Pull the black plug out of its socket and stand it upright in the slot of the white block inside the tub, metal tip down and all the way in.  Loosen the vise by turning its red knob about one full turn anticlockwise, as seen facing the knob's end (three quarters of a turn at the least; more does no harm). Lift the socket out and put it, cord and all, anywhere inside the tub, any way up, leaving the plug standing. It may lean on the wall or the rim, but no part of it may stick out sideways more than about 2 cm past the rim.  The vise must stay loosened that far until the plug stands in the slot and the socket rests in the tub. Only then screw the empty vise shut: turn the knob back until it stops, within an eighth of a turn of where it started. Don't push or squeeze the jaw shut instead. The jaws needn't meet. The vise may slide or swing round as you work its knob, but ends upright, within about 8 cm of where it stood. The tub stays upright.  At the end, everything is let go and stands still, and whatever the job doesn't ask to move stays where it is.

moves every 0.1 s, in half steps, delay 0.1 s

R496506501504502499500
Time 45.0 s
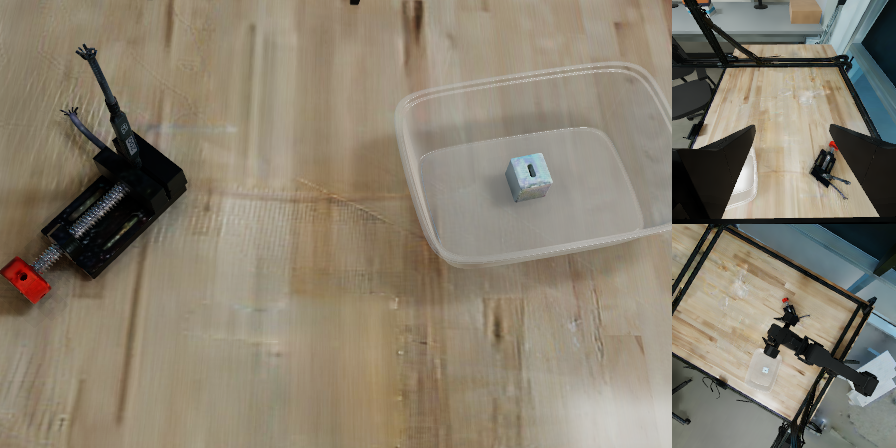C563 R492568311498565424400500502086

R482524500516510496500
R462544503529518492500
R447560509541528487500
R438572520550534483500
R431572531554538481500
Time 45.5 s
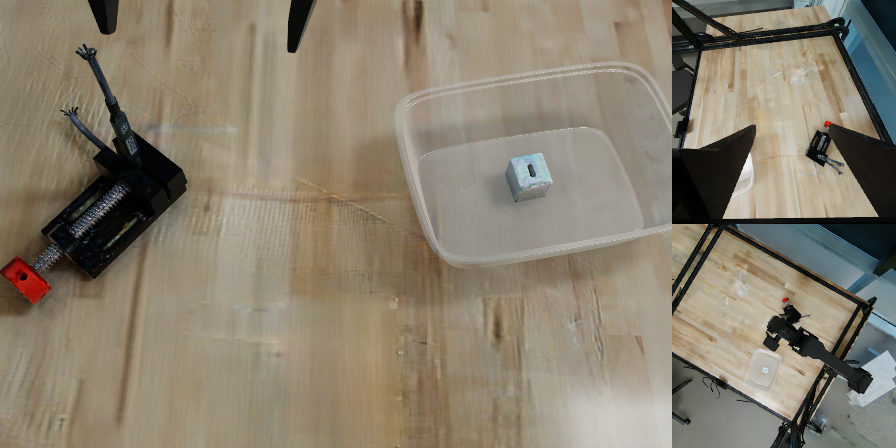C563 R484578312493581441402504518086

R431572541558542480500
R438564548556542481500
R446552549552540481500
R456538546544536482500
R466526537533528488500
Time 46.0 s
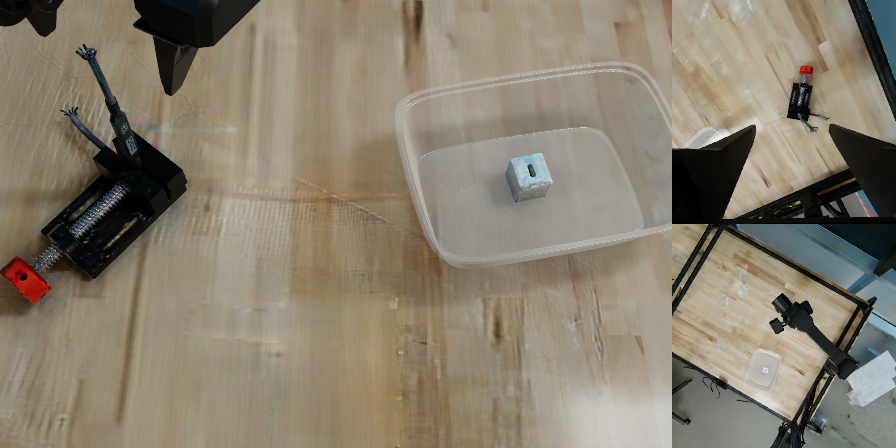C563 R468593323495599487415503552086

R483514524521516491500
R495504509508506497500
hold
hold
hold
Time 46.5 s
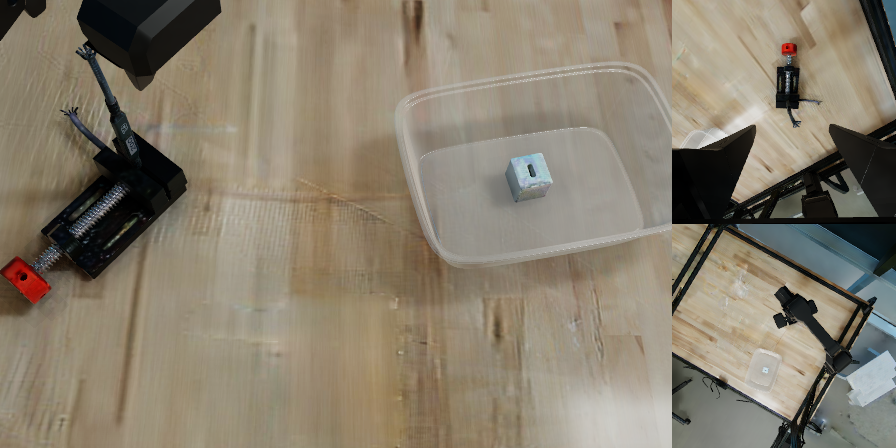C563 R465596327500600500421499561086

hold
R500508500500500500460
R500518498500500500460
R500526500500500500460
R502528500500500500466
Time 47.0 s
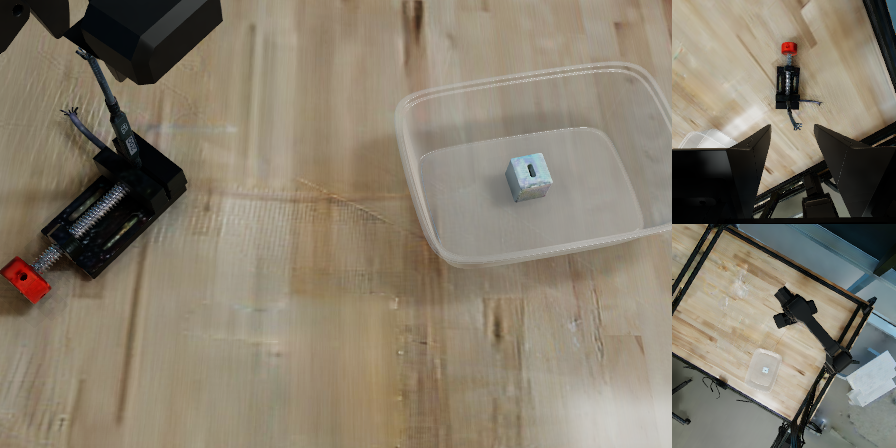C563 R465599327500600500421499561039

R502530500500500500488
R500522500500500500494
R500524500
R500526500
R502530498
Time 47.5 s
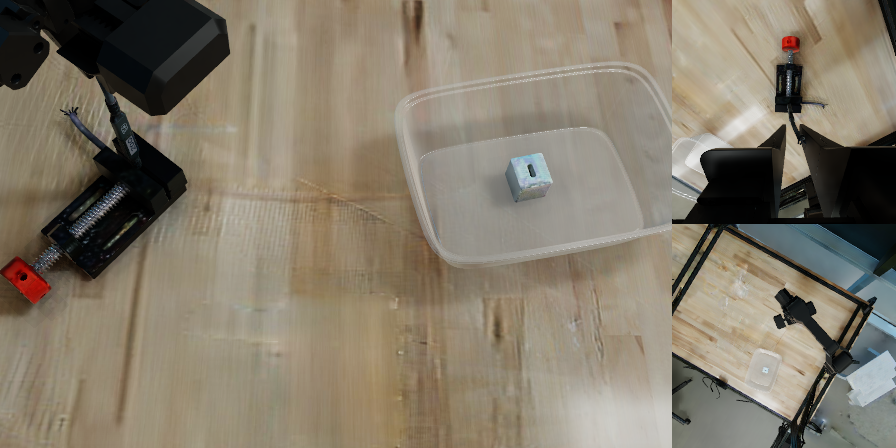C563 R465605327500600500421499561015

R500522500
R500524500
R500526498
R500530498
R500520500
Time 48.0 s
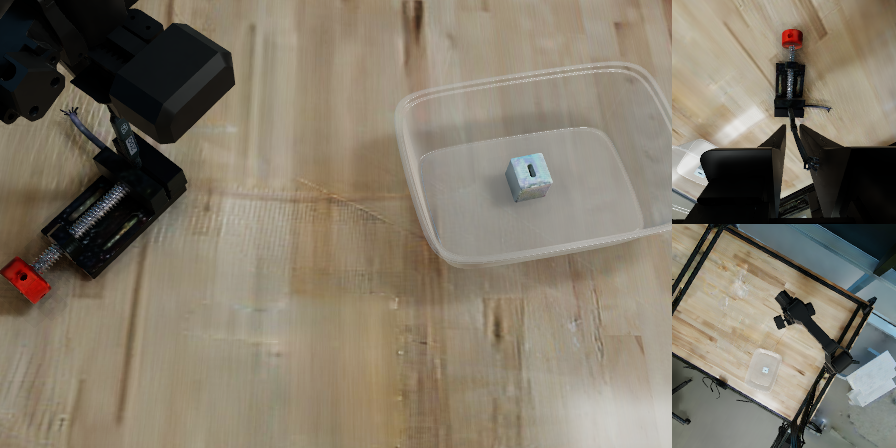C563 R465612327499600500421500561015

R502520500
R500524500
R500518500
R500508500
R500502502500502498484
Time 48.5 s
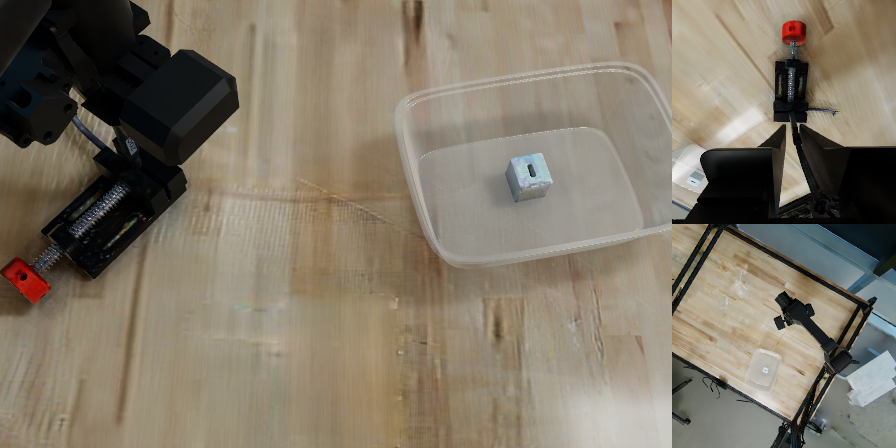C563 R466616327500600500421499561015

R500502500500502498484
R500502500500500500495
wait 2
R500496500
R500492500
R500484500
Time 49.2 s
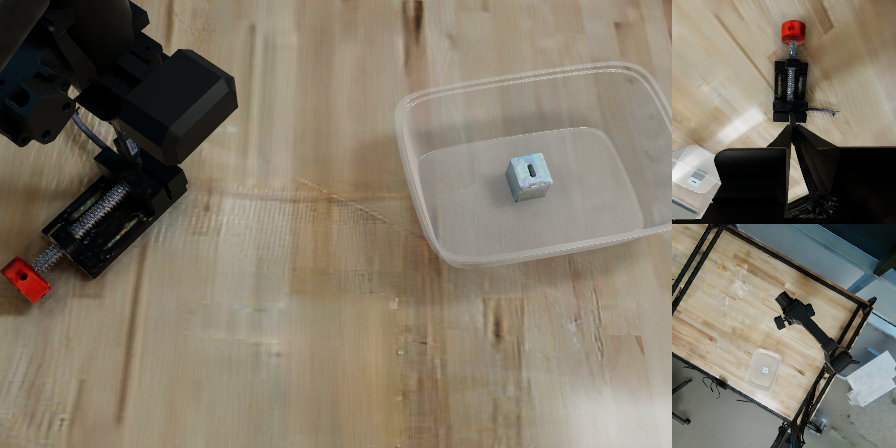C563 R465616327500600500421500562004

R500478500
R500454500
R500432500
R500420500
R500422502
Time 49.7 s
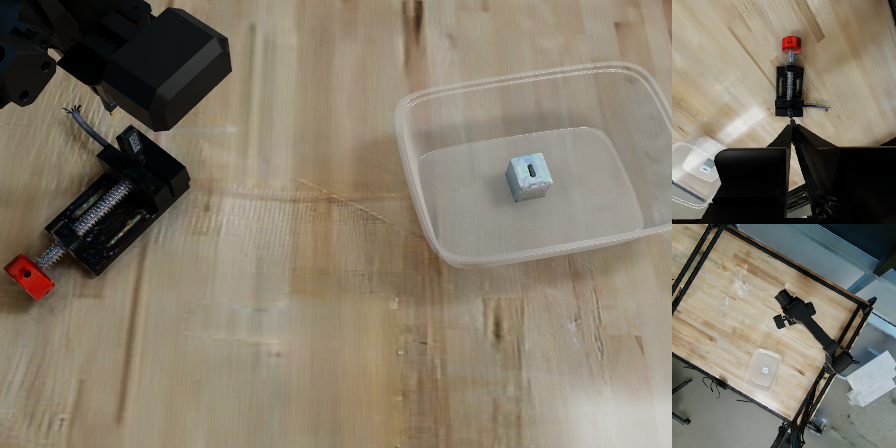C563 R465606327500600500421500562004

R500452500
R500486502
hold
hold
hold
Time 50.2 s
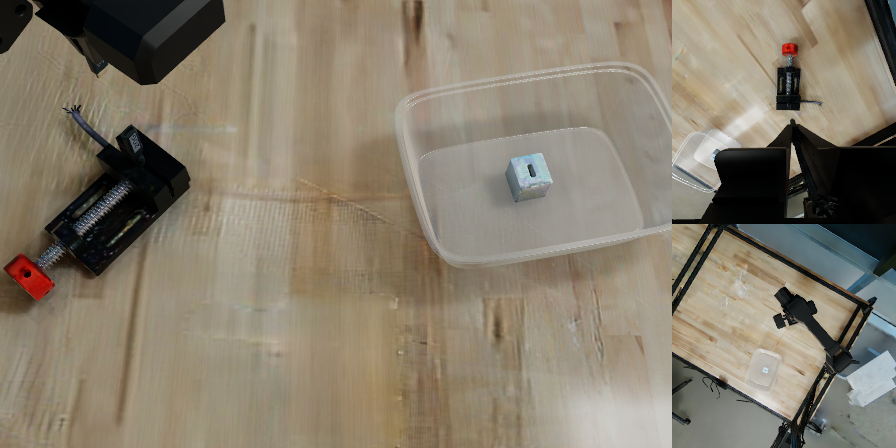C563 R466598327500600500421500562004

R507502495
R526508486500492500496
R553518475500480500496
R580528467500470500496
R606536464502464500496
R627540467500460500496
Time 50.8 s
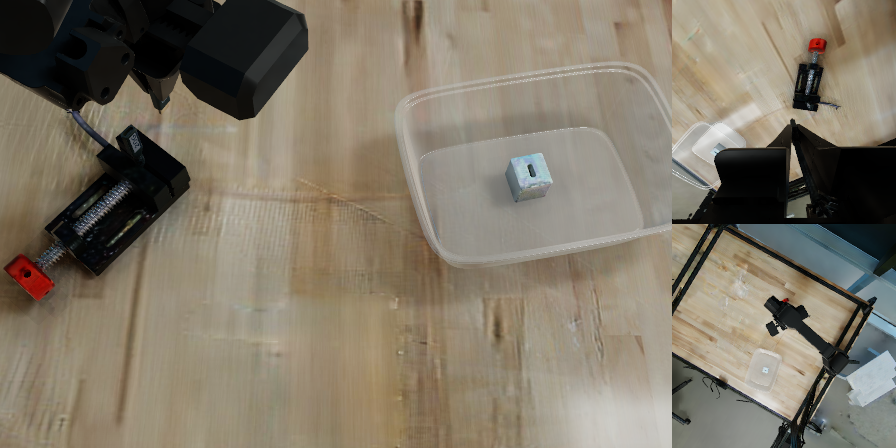C563 R478602322500600500413500549004

R643544479500454500496
R650546493500452500496
R652548508500452500496
R650546523500454500496
R638544535500458500496
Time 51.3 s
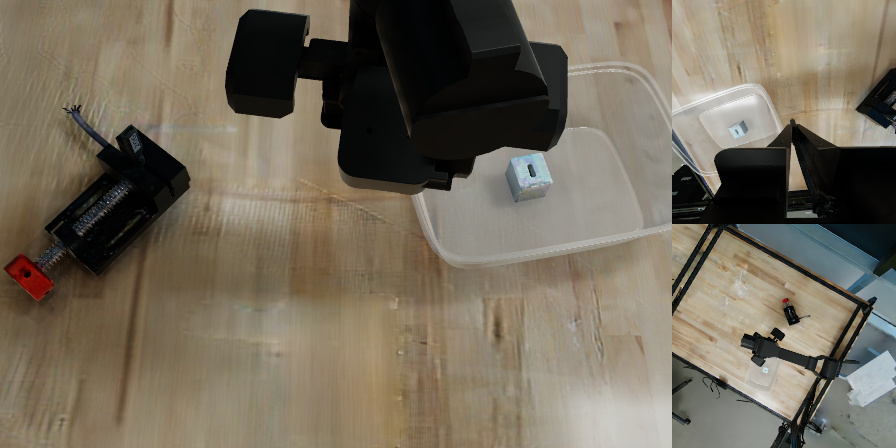C563 R515613320500600500401500510004

R623538543500462500496
R598534544500468500496
R571524537500476500496
R541514523500486500496
R515506510
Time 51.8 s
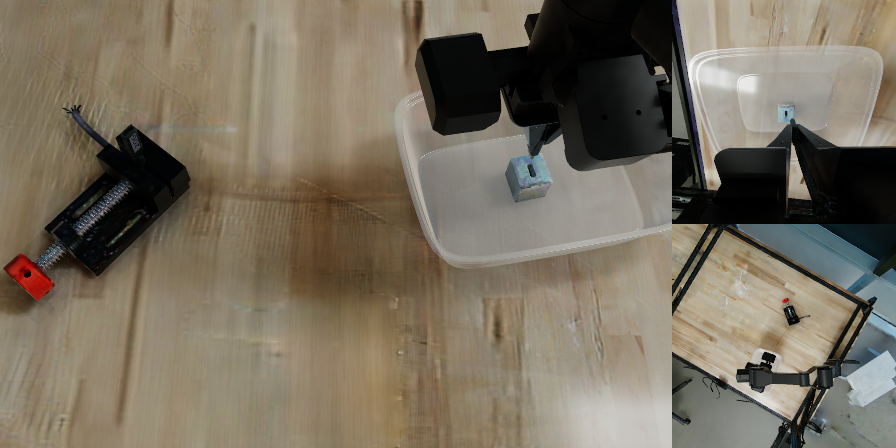C563 R540622329500600500402500482004

hold
hold
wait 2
R500504498
R500506498
R502508498
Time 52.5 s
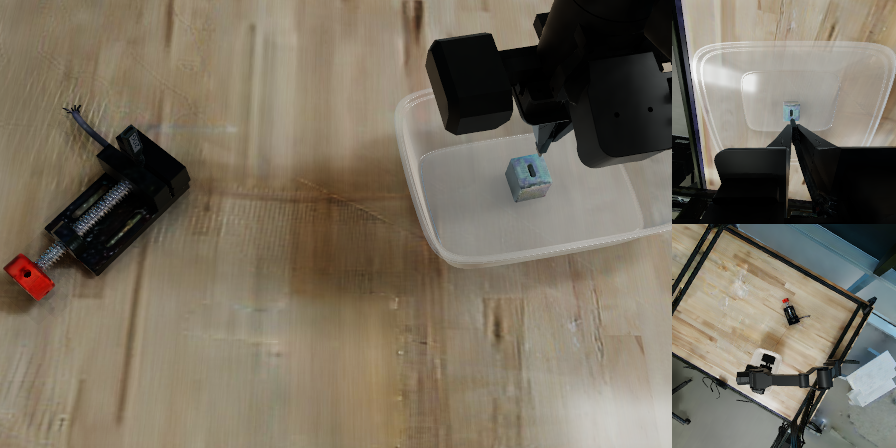C563 R541622330500600500402500481004

R502508498500502500496
R500510498
R500510500
R500508498500502500496
R502510498
